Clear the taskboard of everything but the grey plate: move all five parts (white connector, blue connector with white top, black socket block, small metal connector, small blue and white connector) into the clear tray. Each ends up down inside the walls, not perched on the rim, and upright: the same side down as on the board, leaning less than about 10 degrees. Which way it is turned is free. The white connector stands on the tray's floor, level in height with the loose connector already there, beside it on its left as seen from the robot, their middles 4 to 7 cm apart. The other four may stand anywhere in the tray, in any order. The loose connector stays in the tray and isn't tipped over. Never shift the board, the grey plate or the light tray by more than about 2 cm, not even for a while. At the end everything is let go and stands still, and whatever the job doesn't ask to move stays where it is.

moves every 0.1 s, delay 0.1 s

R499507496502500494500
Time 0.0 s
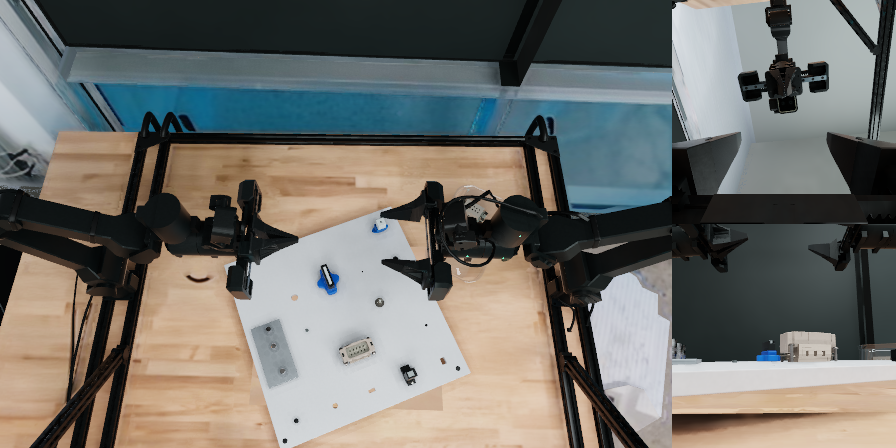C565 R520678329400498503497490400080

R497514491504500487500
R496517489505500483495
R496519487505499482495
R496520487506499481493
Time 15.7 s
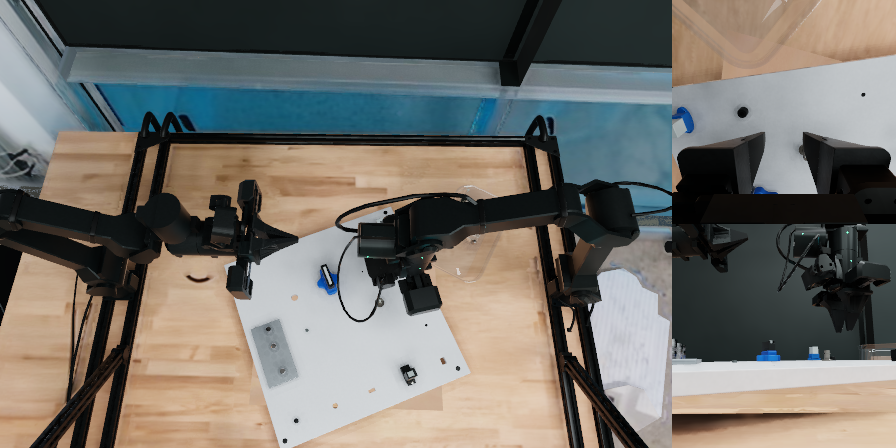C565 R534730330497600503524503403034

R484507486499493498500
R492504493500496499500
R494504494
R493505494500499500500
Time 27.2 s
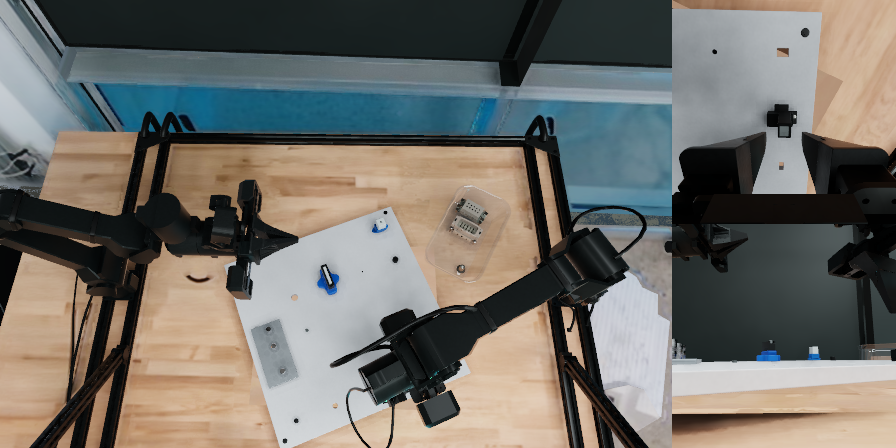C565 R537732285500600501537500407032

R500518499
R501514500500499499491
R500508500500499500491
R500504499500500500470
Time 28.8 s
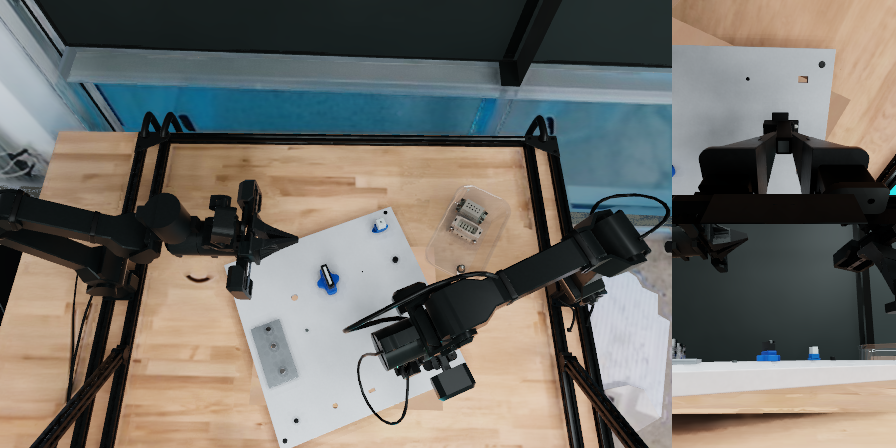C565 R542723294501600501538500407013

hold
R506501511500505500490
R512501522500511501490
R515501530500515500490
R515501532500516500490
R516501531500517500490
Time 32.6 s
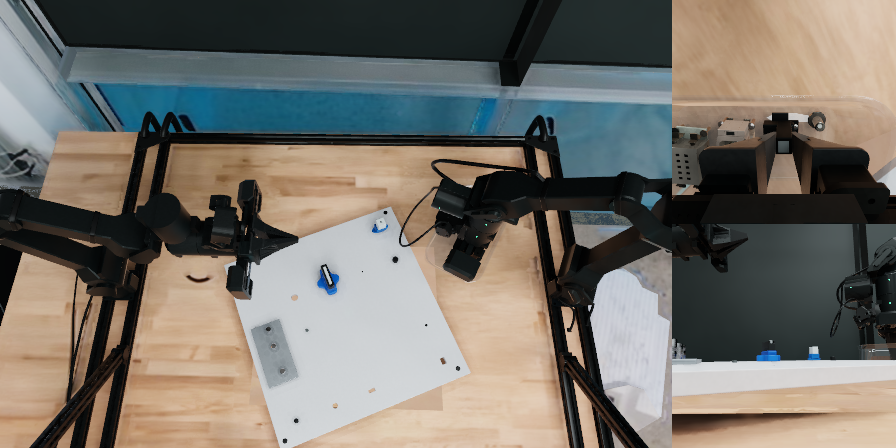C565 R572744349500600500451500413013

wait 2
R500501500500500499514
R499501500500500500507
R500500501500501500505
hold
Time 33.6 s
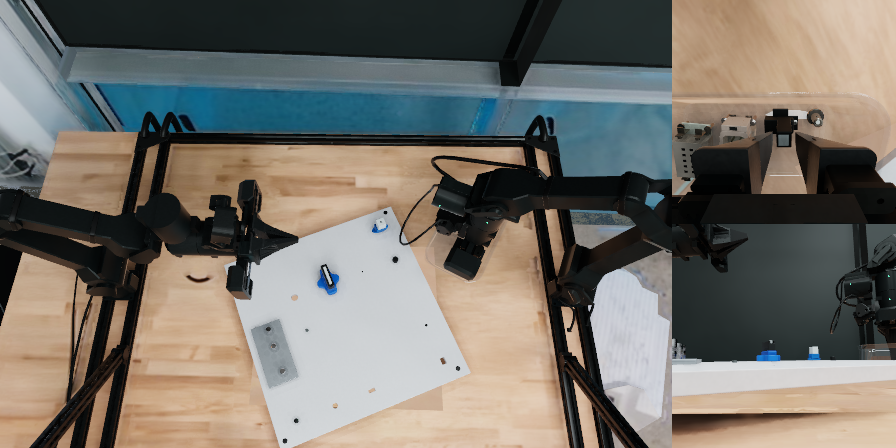C565 R571741349500600500450500413020

R489463497499498501500
R481469495499495502500
R472481494499494503500
R469490491499494503500
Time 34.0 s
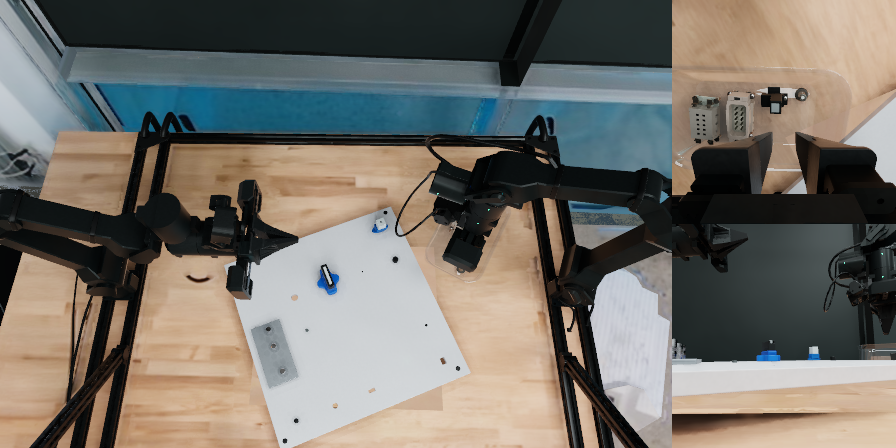C565 R566728348499600500454499411020

R466496491499493503500
R466498492499493503500
R466500492499491504504
R465499491499489506500
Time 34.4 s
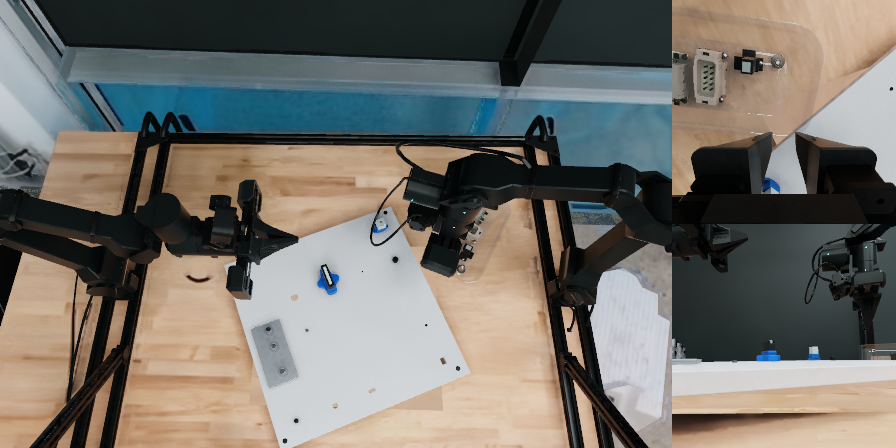C565 R553726345495600498463496407021

R466500491499487507511
R465499491499485507509
R465499491500484507514
R465499492500484508510
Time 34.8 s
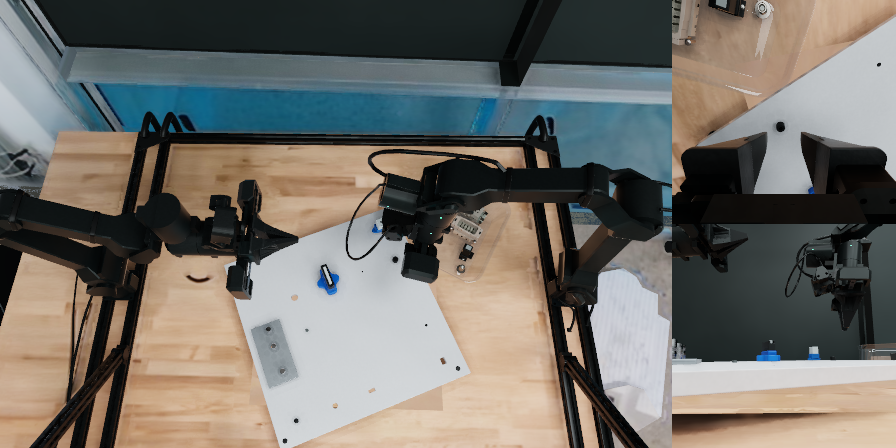C565 R541726342488599495479493402030

R465500491500483509516
R465499491500483509511
R466500491501484509515
R466501491502485509510
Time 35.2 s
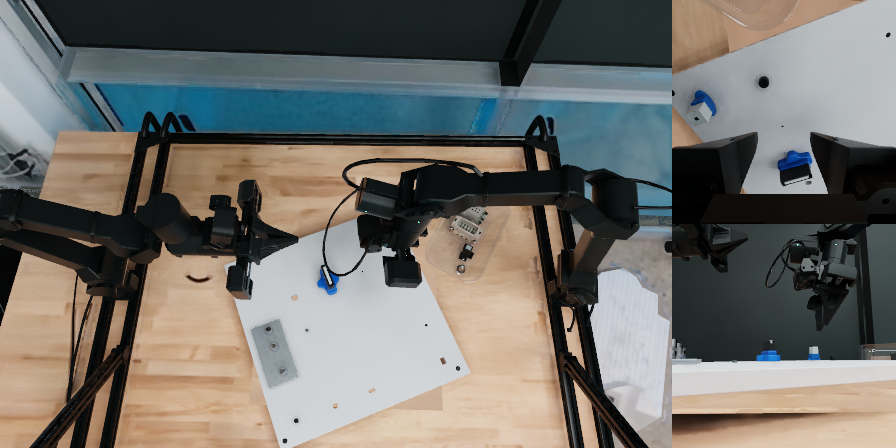C565 R525726338477597491506493400051

R465502491502486508512
R466502492502487507507
R469503492501490506508
R474503494501493505505
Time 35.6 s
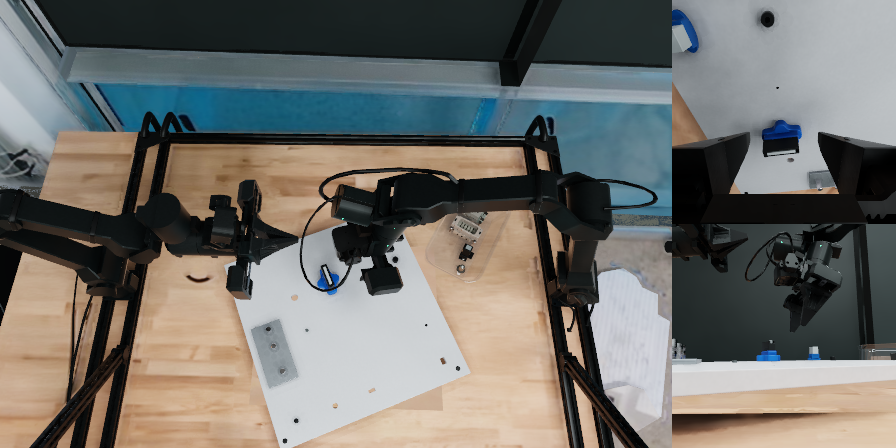C565 R511727335469594488526497403064

R479504495501495503500
R487501497501497502500
R490501498
R490502498500499501500
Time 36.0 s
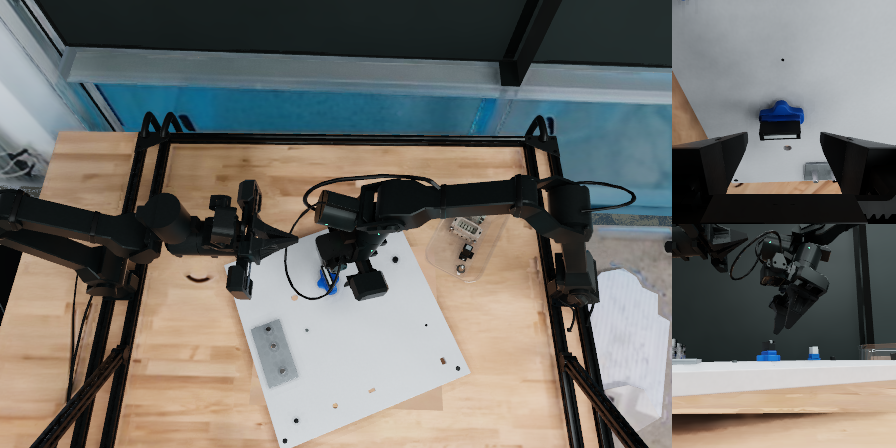C565 R504729334466593487532499405067

R489502498
R491502498
R493501498500499501500
R494501499
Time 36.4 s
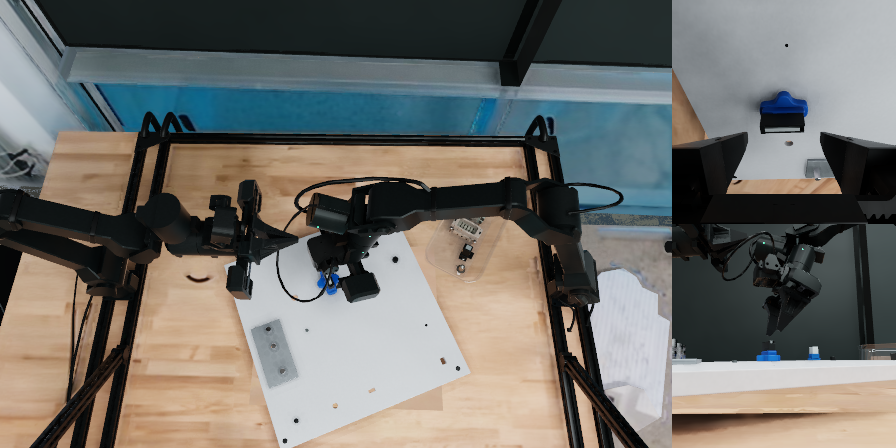C565 R500730333465593487533499406067

R494501498500499501500
R494501498
R495501499500499500500
R497500498
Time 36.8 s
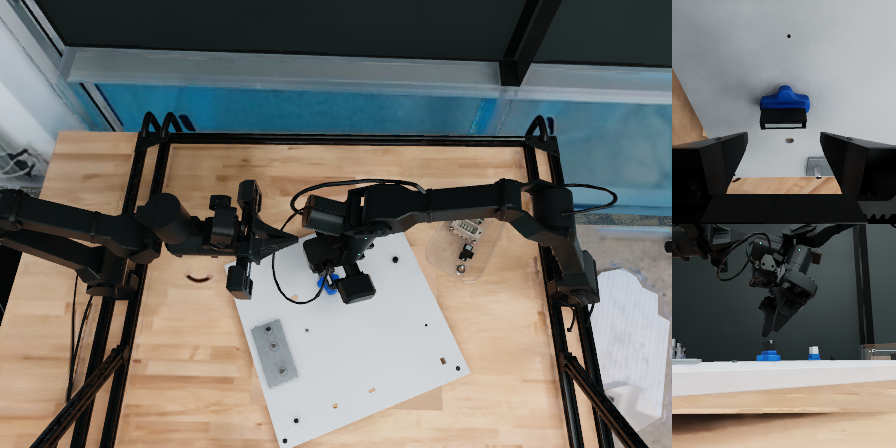C565 R498730332464593487534500406067

R499500500
hold
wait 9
R500506500
R500512500
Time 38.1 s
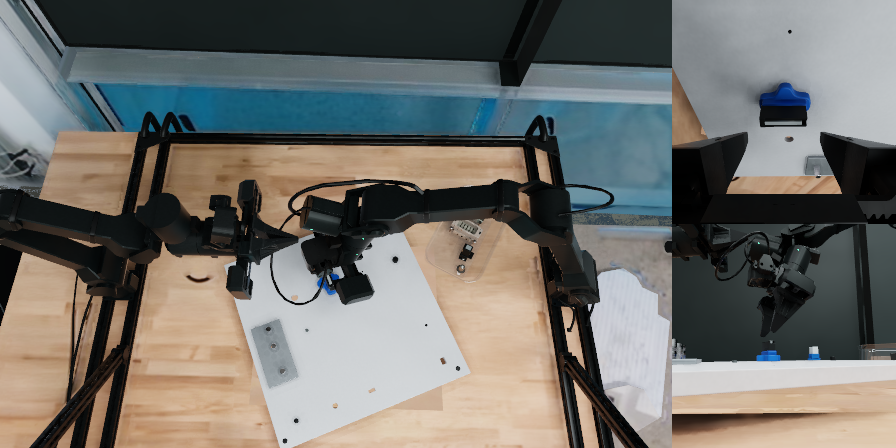C565 R497731332464593487535500406067

R500516500
R501518500
R500513501500500500490
R501509500500500500490
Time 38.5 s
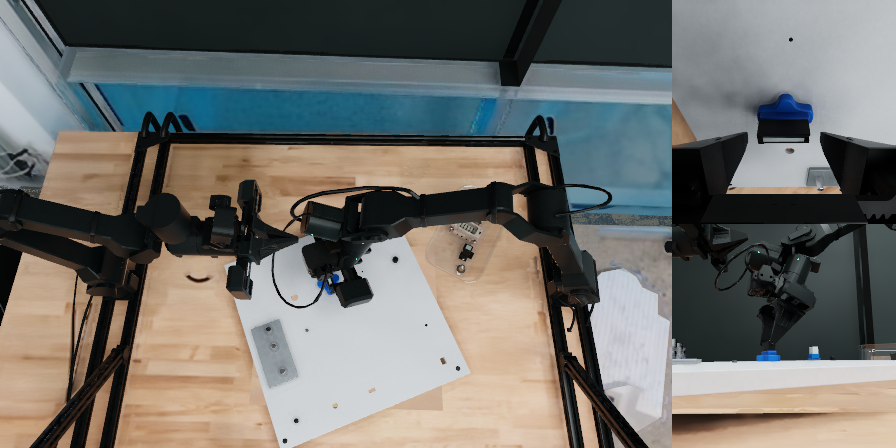C565 R497736332464593487535500406066

R501504500500500500470
R501502500500500500475
R500493501500500500485
R501487500500500499488
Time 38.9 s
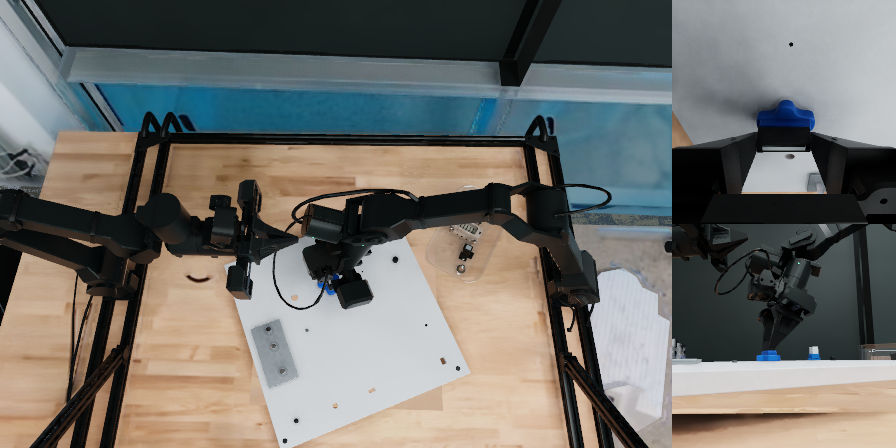C565 R497738332464592487535500406047

R506476502500500500488
R512471503500500500488
R524471507
R533473510
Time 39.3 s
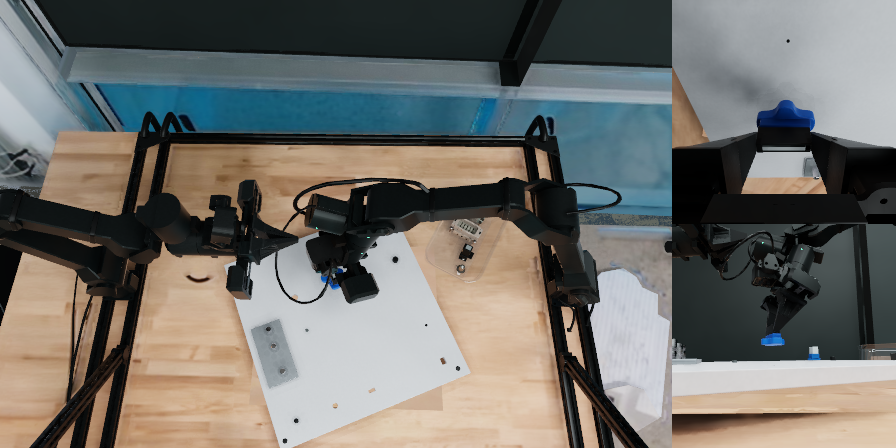C565 R499730333465593487535500406047

R523484507
R508495502
hold
hold
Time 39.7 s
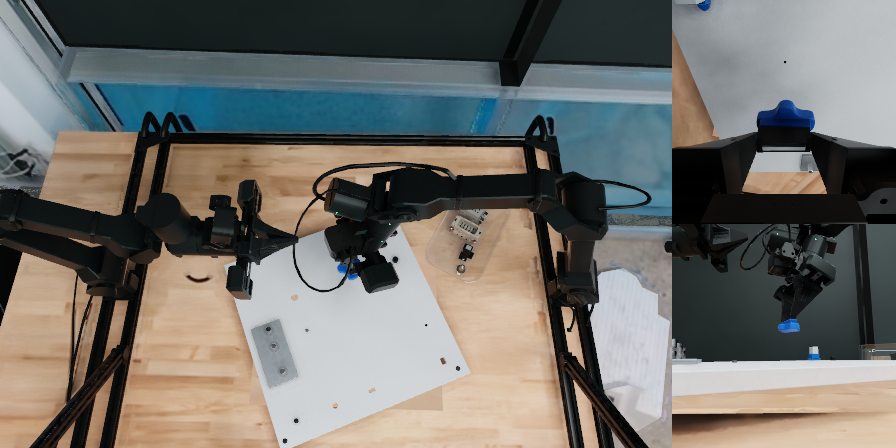C565 R508722335465593487535500406047

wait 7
R514502504
R527502508
R534502510500499500490
R534502509
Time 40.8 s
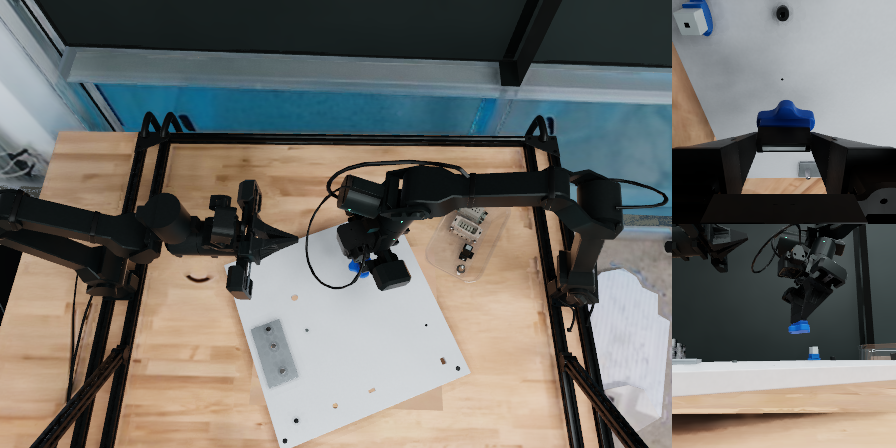C565 R515723337465593487535500406047

R535502510
R535501510501499500490
R535501510
R535500510500498500490
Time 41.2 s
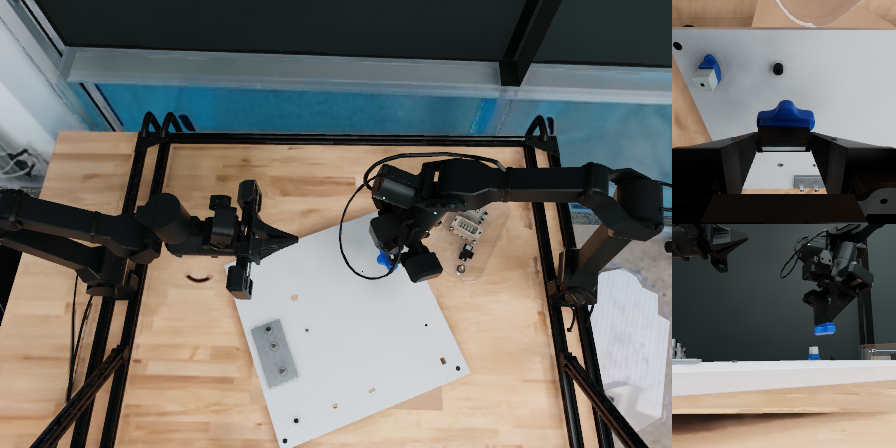C565 R529723340465593487536500407047

R535501510
R535500510
R535500510
R535500510
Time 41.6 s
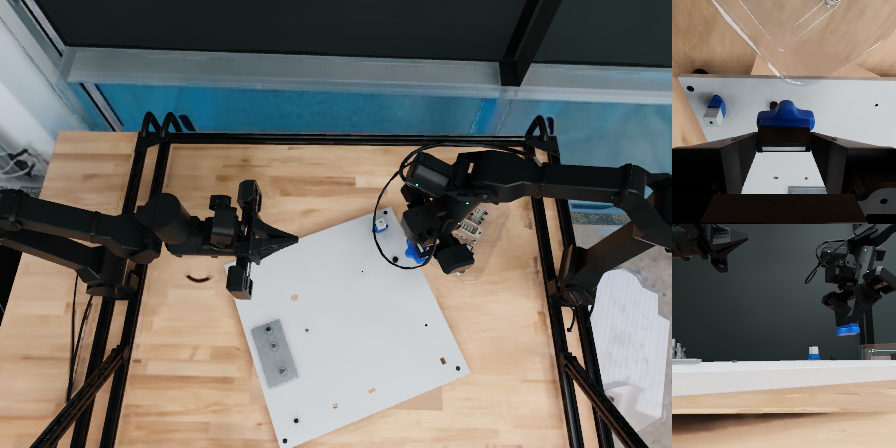C565 R543723344465593486538500407047

R534505510
R533509509
R525518507
R518525505
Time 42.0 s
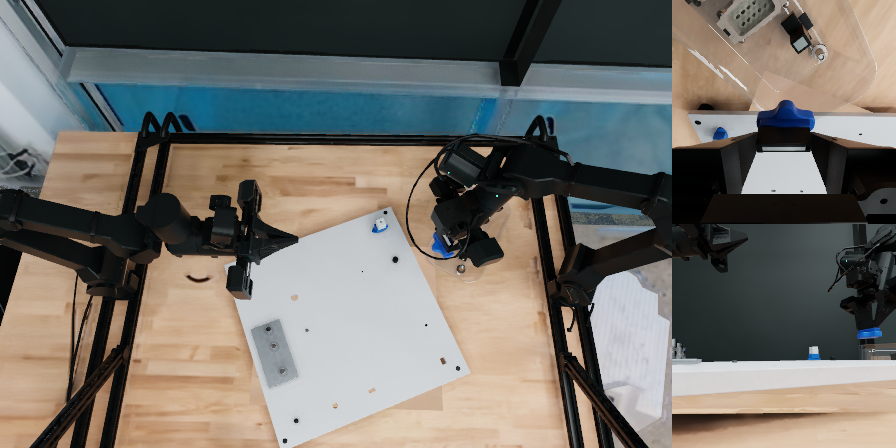C565 R556726347465593485538500407047

R508517503
R503515501
R500518501
R500520501
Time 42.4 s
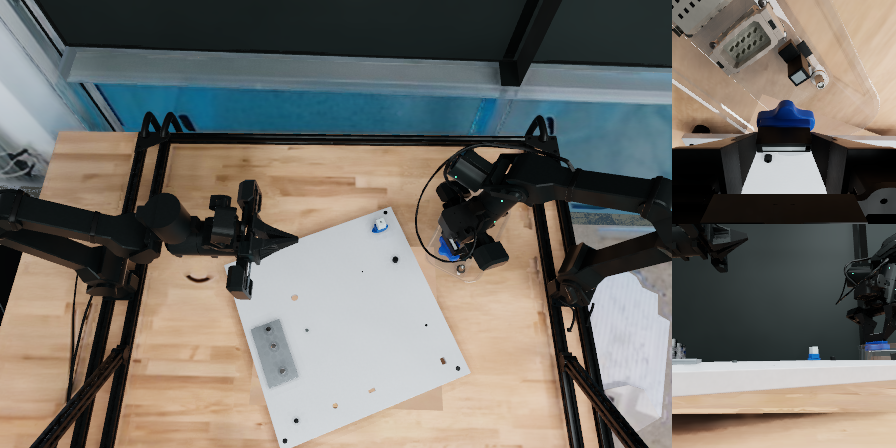C565 R560734348465593485538500407047

R499513500
R500511500
R501510500
R501509501
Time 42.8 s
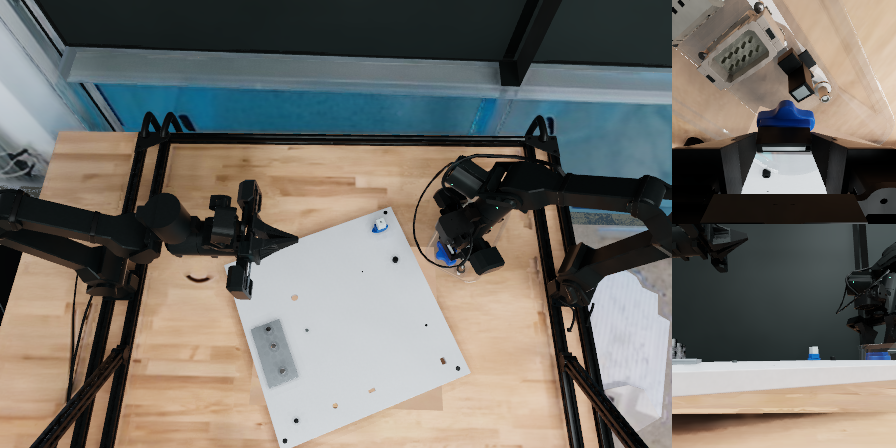C565 R560739348465593485538500407047

R500507500
R500507500
R500506500
R501505500
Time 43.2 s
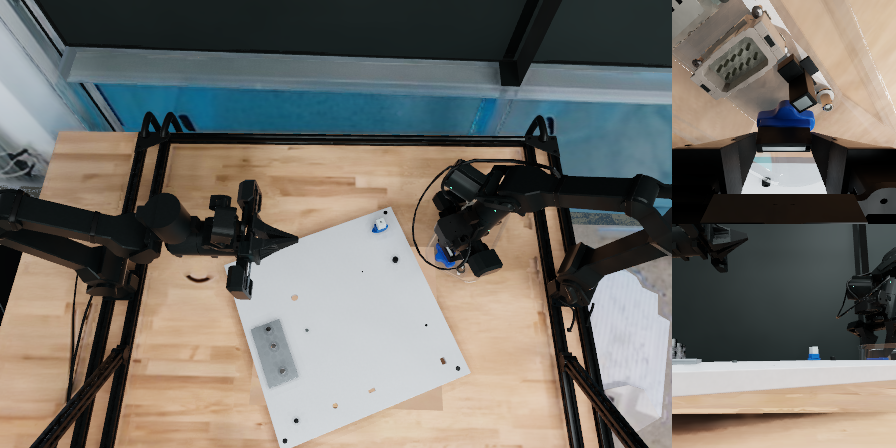C565 R560742348465593485538500407047

R501505500
R501505500
R500503500
hold
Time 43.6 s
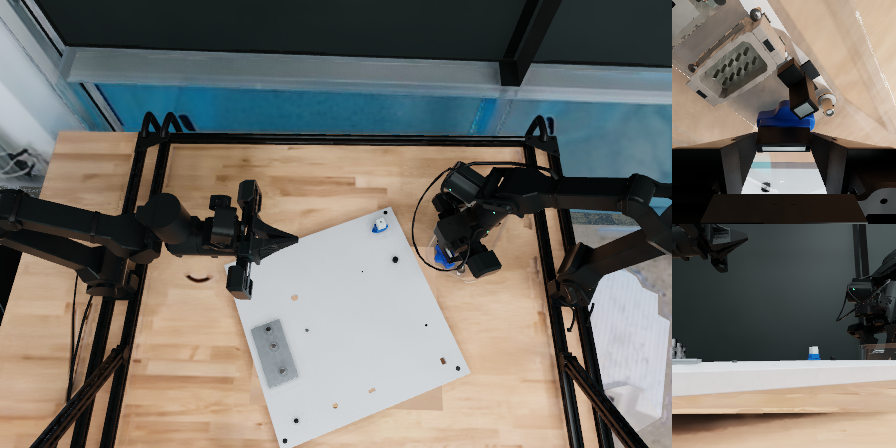C565 R560744348465593485538500407047

hold
hold
R500500500501499500514
R500500500500499500507
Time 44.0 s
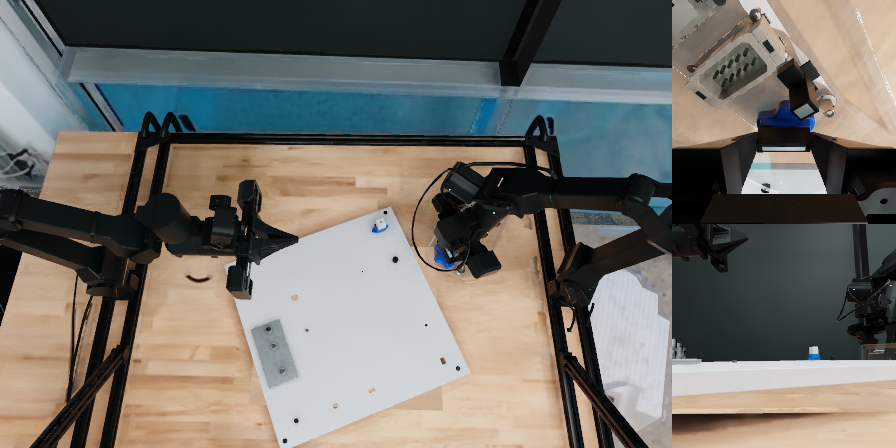C565 R560744348465593485538500407048

hold
R500499501
R501493500
R500487500
